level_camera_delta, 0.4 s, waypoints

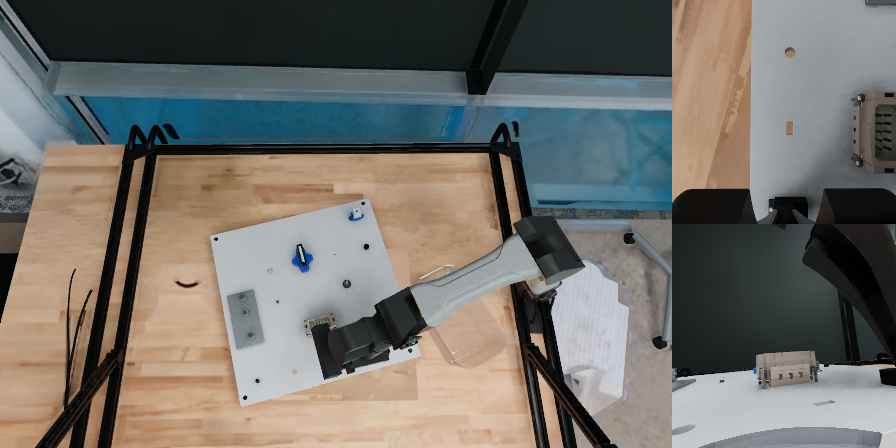R 78 1000 162, -33 94 -10, -27 1 96, 11. Camera 1060, 1 91 41, 100 -2 0

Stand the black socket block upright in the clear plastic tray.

R535449508499501506489
